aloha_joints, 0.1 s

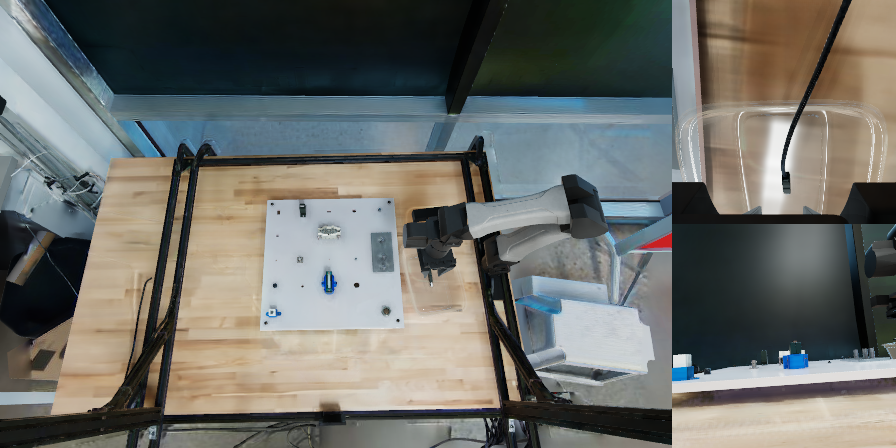R joints -1 73 45 -62 0 82, 184 38 63, 0 -1 -100, -99 -11 0, 36. Camera 439 317 1078, 0 -39 -92, -100 2 -1
[-0.026, 1.276, 0.791, -1.082, 0.006, 1.434, 0.49]

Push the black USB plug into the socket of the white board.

[-0.030, 1.306, 0.759, -1.063, -0.002, 1.422, 0.48]
